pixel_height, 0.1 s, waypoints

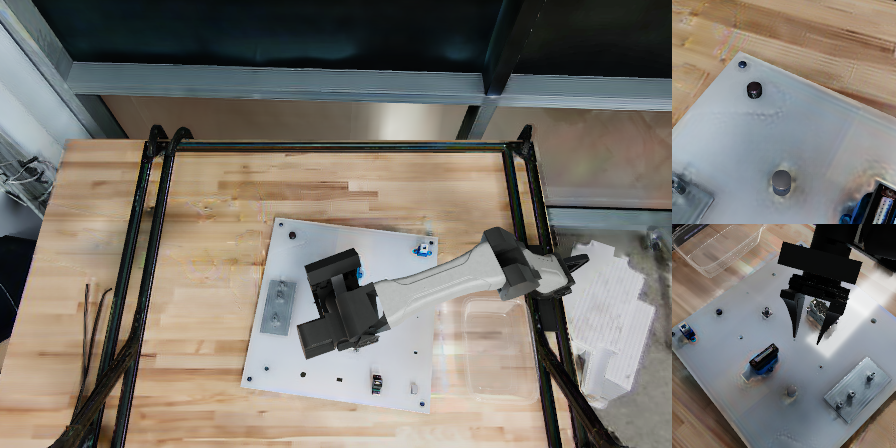R -4 924 269, -29 62 73, 93 0 37, 37. Camera 1040, 0 91 41, 100 0 0

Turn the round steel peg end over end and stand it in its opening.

R332292113501500499501
